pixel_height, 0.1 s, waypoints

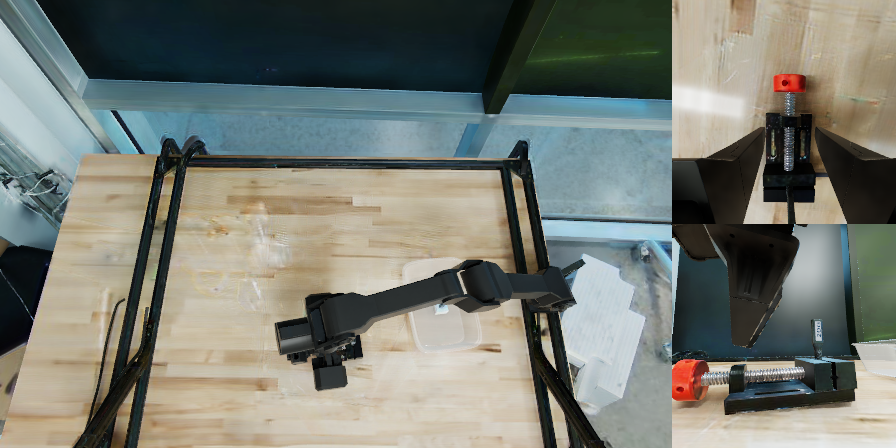R -27 996 175, -16 99 -2, -15 0 99, 45. Camera 1056, 0 91 42, 100 -1 0

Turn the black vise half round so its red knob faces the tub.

R319349041500500500499
